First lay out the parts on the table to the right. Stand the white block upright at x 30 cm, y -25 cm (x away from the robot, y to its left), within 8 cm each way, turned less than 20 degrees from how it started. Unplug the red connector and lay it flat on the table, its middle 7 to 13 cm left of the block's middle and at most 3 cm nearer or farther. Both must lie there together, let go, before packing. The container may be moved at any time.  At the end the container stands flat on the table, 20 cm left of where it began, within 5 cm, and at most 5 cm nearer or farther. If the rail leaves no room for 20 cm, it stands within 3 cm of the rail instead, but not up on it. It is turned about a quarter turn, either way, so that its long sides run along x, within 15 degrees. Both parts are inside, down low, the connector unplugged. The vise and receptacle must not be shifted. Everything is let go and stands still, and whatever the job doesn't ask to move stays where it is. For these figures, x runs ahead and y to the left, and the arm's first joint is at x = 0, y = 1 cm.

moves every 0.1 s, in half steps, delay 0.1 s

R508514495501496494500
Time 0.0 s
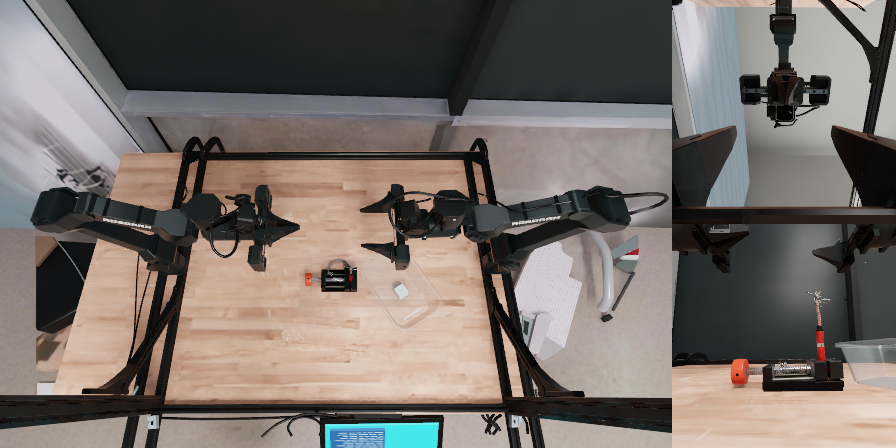C566 R516691333400509499501500400080

R520528490500490488500
R531548482501484480500
R540558477502480477500
R530544483503486482500
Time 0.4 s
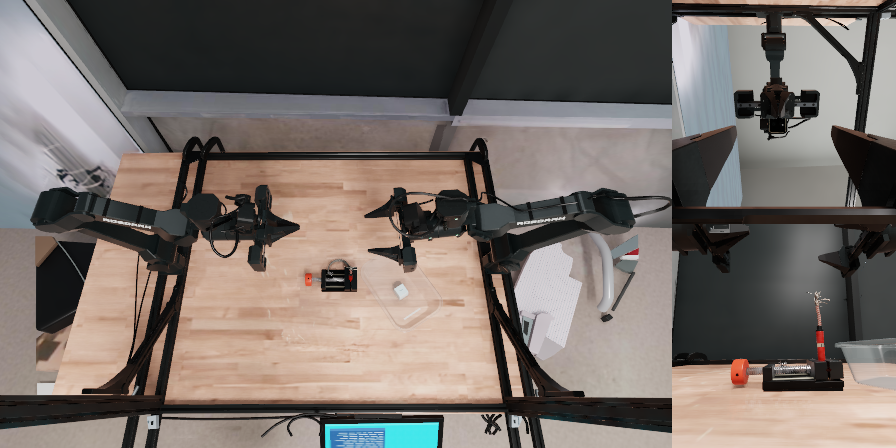C566 R520697331402518492508500400080

R530544483503486482493
R536552482505482478493
R531548482504484481495
R533548481504484481500
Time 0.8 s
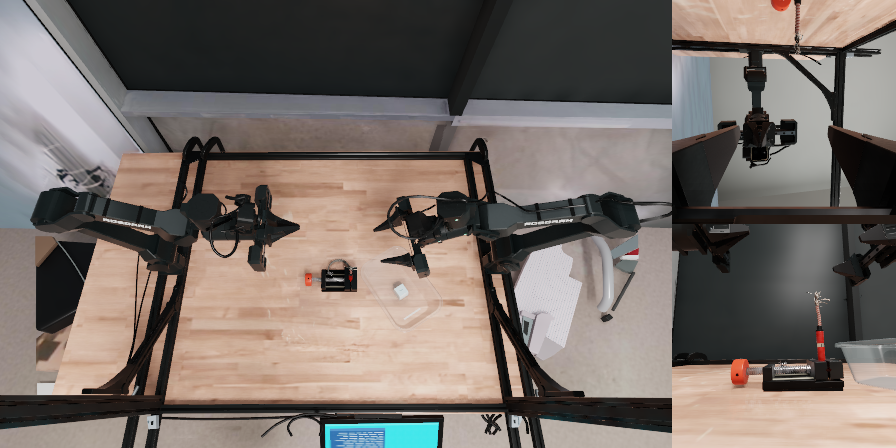C566 R528708327408534480521500402074

R538554481506482480500
R532546484505484482500
R533548481507484481493
R538554481508482478493
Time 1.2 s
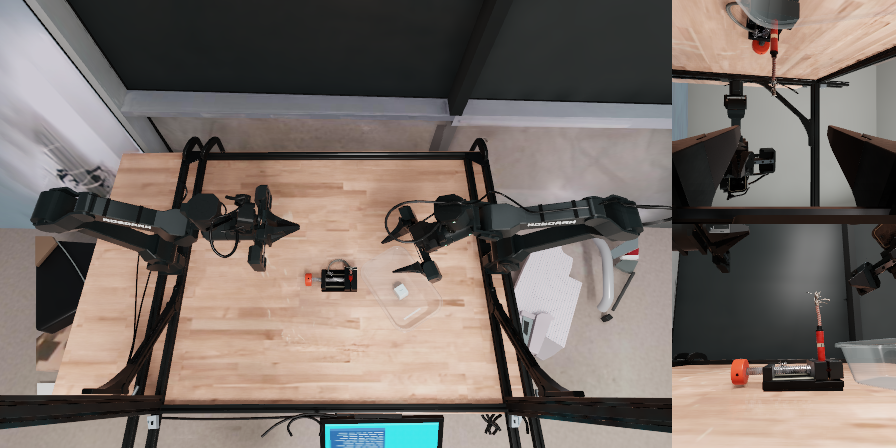C566 R535716324415545473530500405071

R534550483507486481500
R533548481508484483500
R536550482509484480500
R532546484507484481500
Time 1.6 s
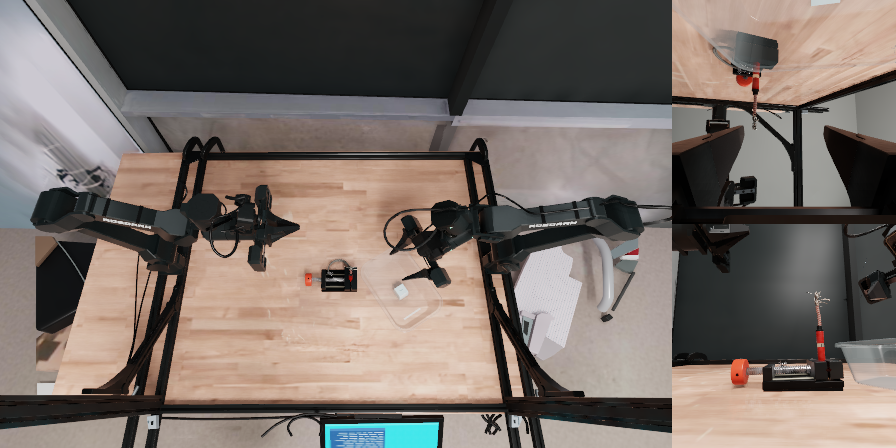C566 R542727320426558466541500409067

R528540484507486486494
R524534489507490488494
R521530489507490488500
R516524492503492491500
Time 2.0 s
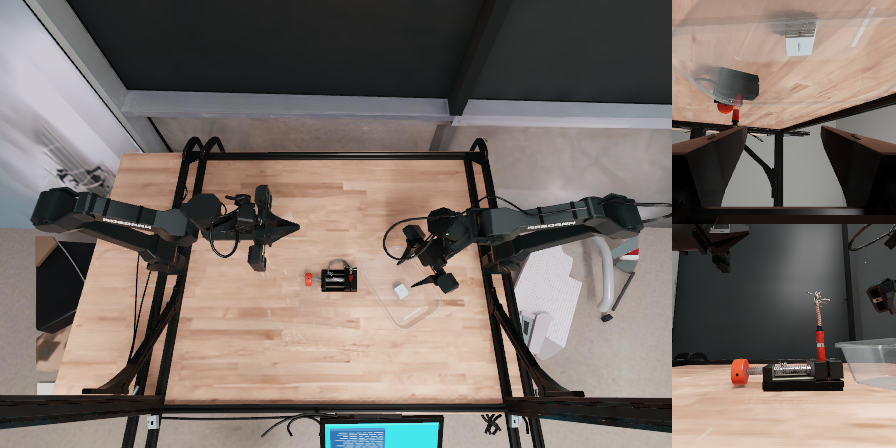C566 R547733318433565463548500412062

R513520494503494493500
R509514496502496496500
R508512497502496496500
R508512497502496496500
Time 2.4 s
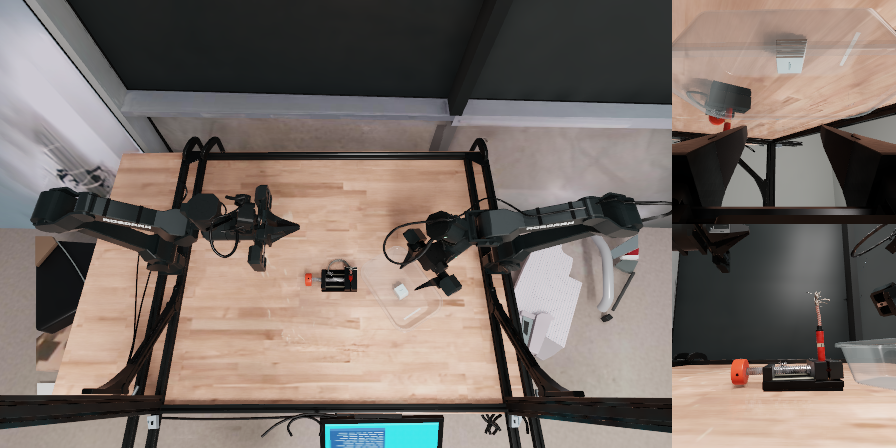C566 R549736317437568462551500414062

R509512496504496495500
R508512495502496496500
R507512496502496496500
R503508498
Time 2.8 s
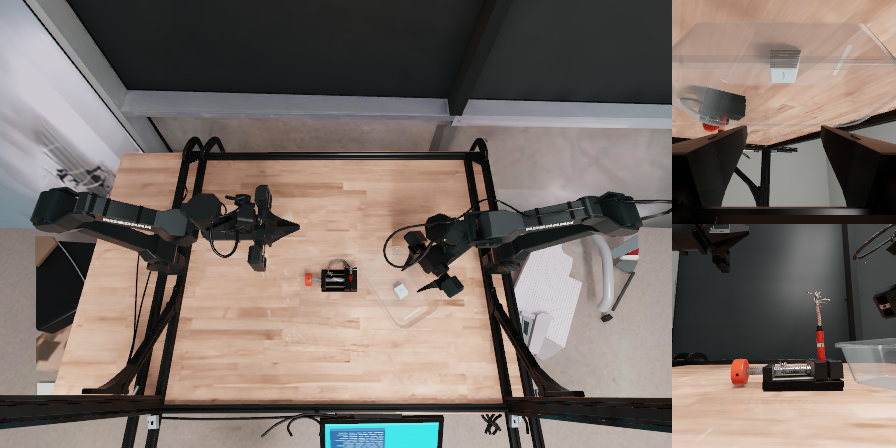C566 R551738316440570462554500416062

R502504499
hold
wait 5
R499506498505502492500
R496510498509502487500
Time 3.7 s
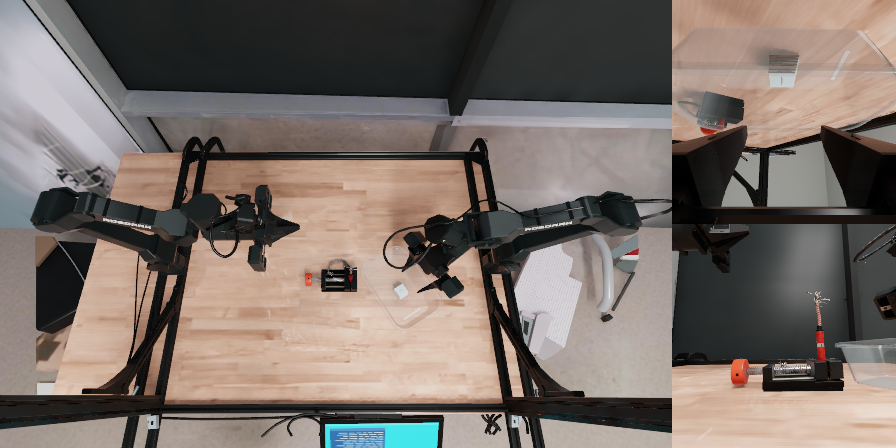C566 R551739315442572462555500416062

R492514495513504480500
R492520495518504472500
R490524492520504468500
R490526495520506468500
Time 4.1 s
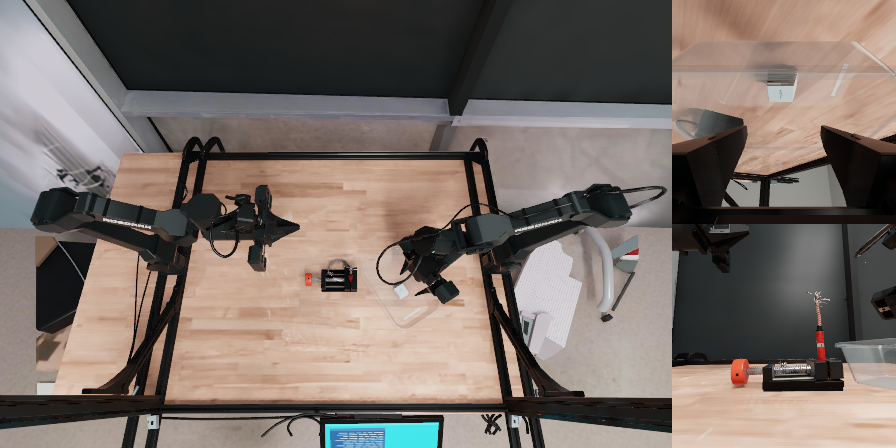C566 R550743315456585473553500415062

R490530495519506466500
R491532494519506466500
R490538495516504473500
R490544495514502477500
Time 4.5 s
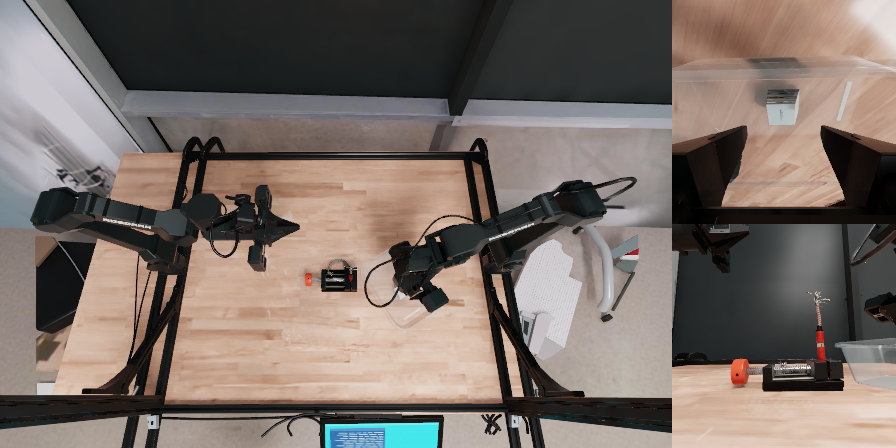C566 R548749314473595484550500413062

R493542497509500485500
R495538496505500492500
R497522499502500496460
R499506498500500500460
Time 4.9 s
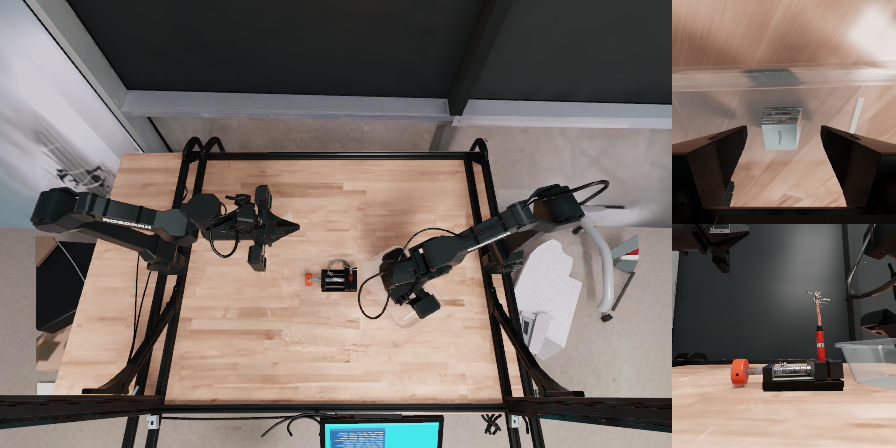C566 R547757313483598490550500413050

R499498498500500500460
R500500500500500500470
R498500501500500500471
R497500499500500500471
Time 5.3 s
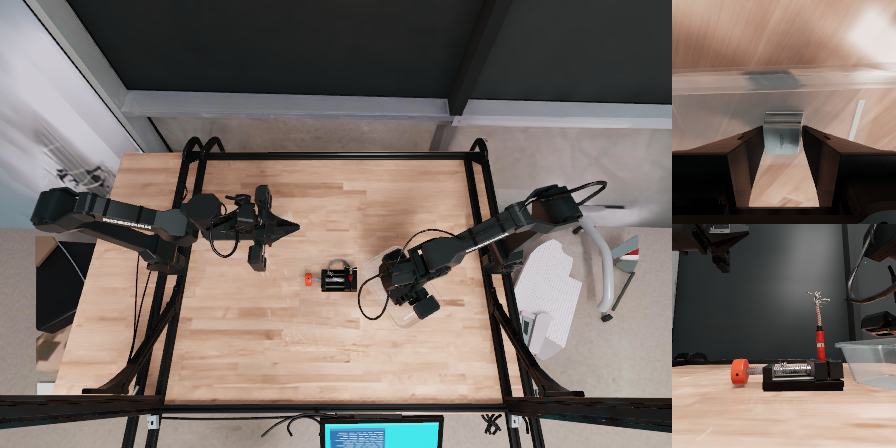C566 R547757313483598490550500413030

hold
R499478498
R500456500
R499430498
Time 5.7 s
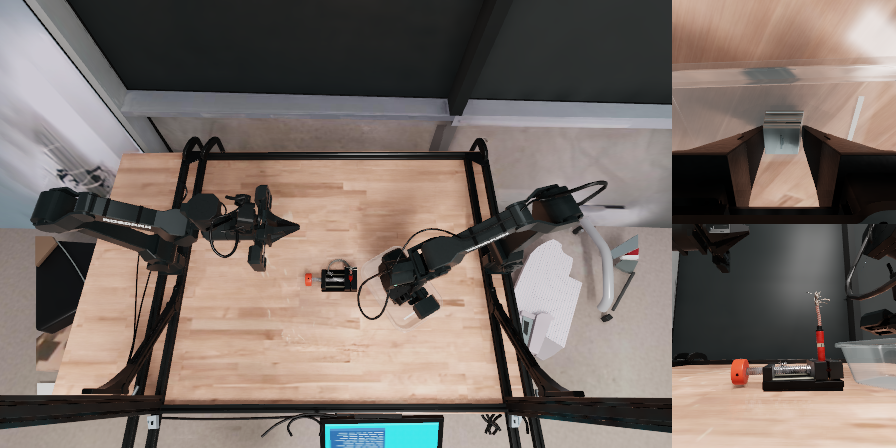C566 R547753313484598490550499413030

R500416500
R499428498
R500450500
R500476500
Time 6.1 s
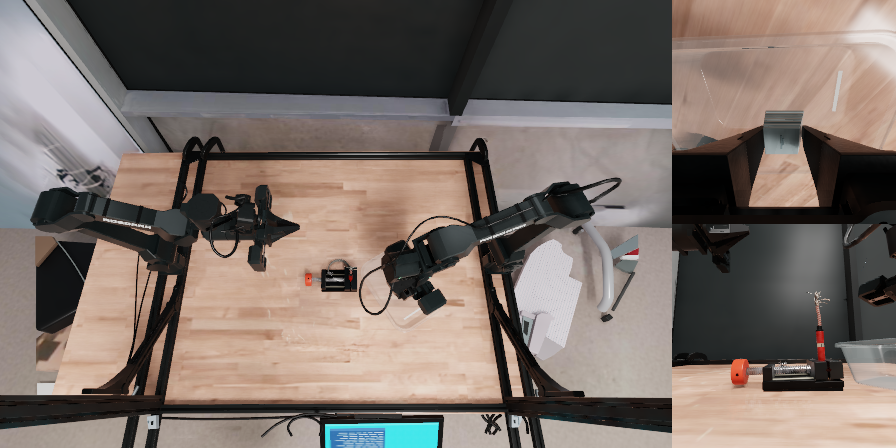C566 R547740313483598490549499413030

R497490499
hold
hold
R498498523
R496498545
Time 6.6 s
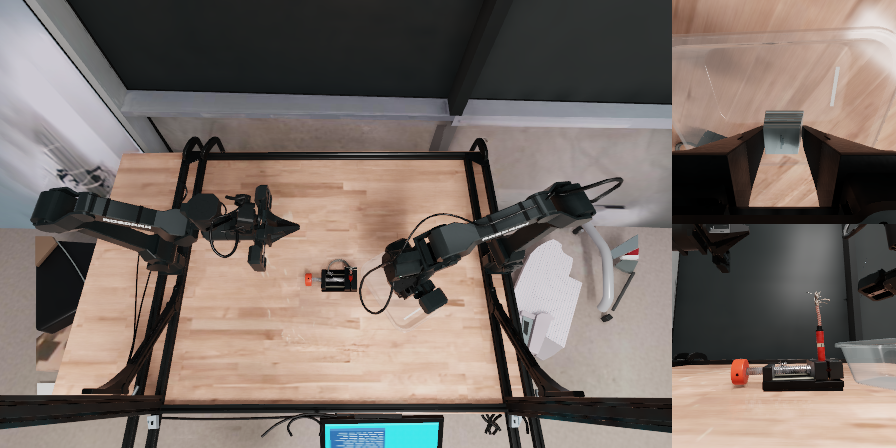C566 R547739314483598490549500413030

R493498564
R493496571
R494496573
R493496574
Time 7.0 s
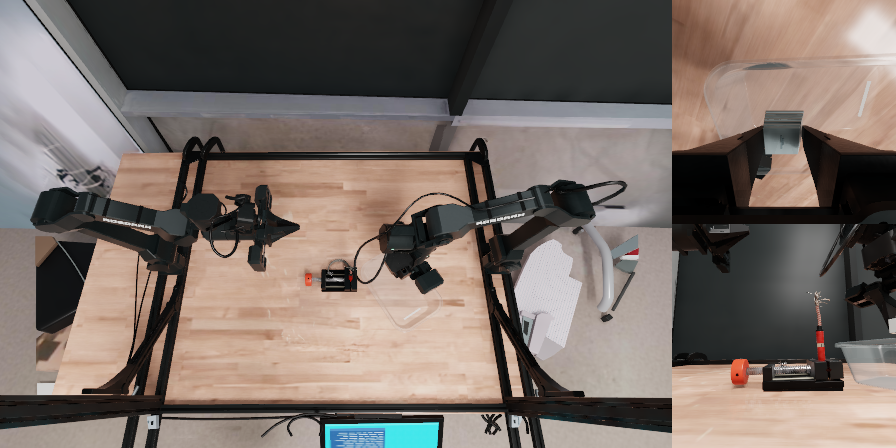C566 R546738328483598490549499413030

R493498574501500502490
R493498574
R495498548
R496500545
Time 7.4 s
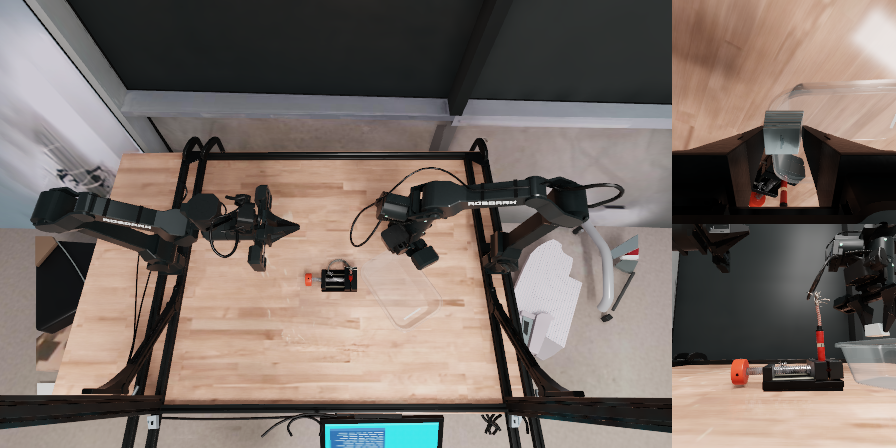C566 R545738340483598490549500413030

R495502558
R494500575
R497500547
R496506545501498502490
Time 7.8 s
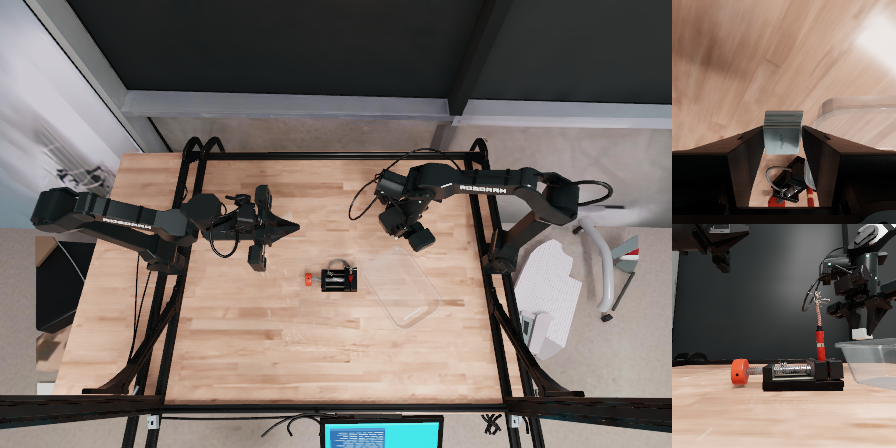C566 R544738353483598490549500413030

R496514560
R493516574502498499490
R494510546
R498512544500498500490
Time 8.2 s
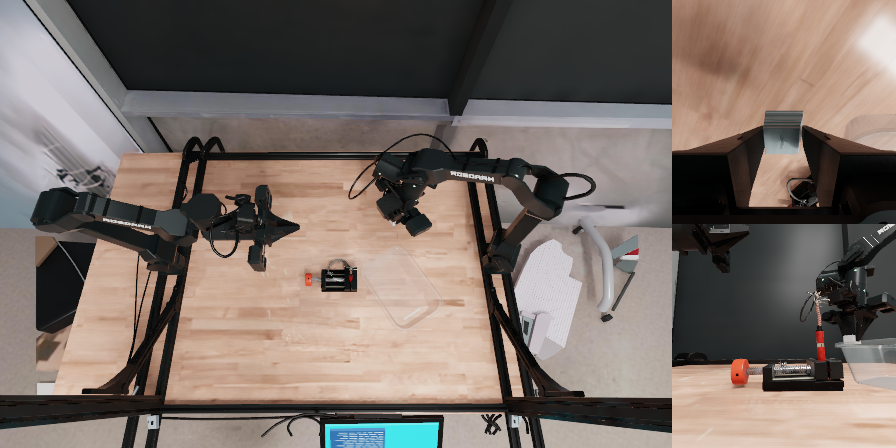C566 R543741363483598490550500413030

R497516559500496500490
R496520571
R496512545
R496512545501498502490
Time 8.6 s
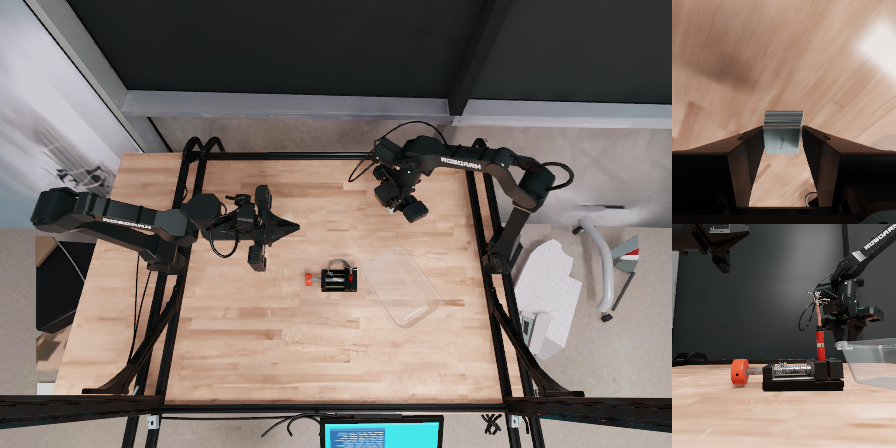C566 R543745375484598489551499414030

R493518559
R495520570500496500490
R497512547
R497516535
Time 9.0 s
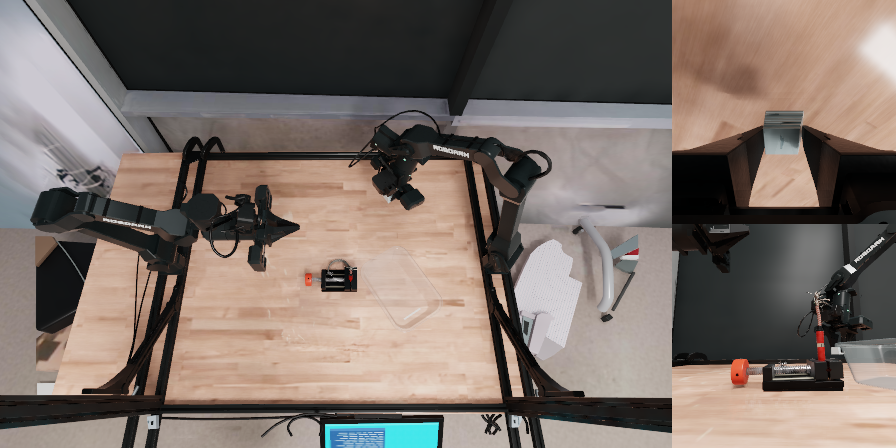C566 R542748386484598489553499415030

R497522533
R499524532
R498518527501498502490
R498514523
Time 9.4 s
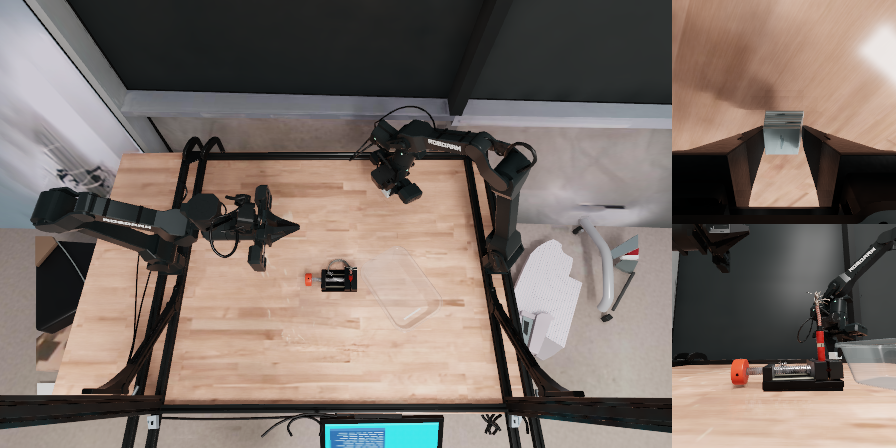C566 R542752392484598489553499415030

R499508513
R498508508
R497510507
R498510508
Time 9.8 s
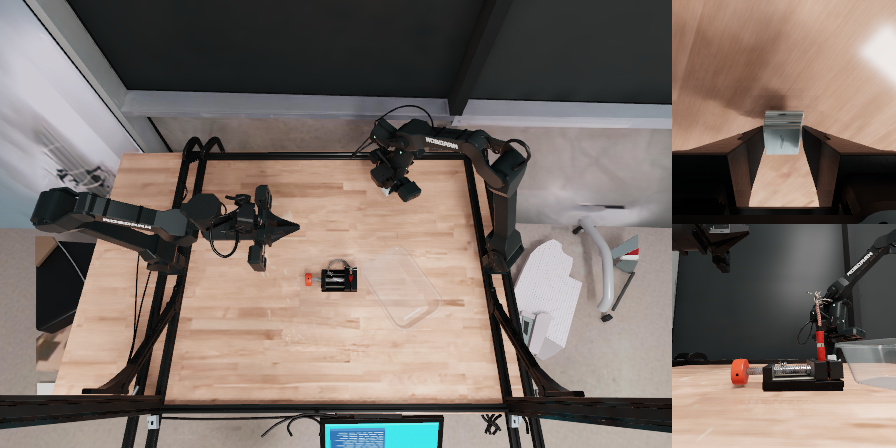C566 R542754394484598489554499416030

R499510506
R500510507
R499510506
R500506504
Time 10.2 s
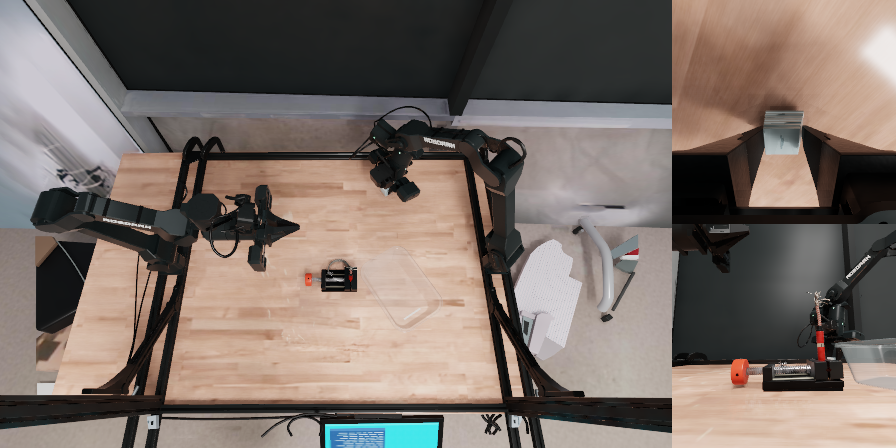C566 R542757395484598489554499416030

R499504503
hold
hold
hold
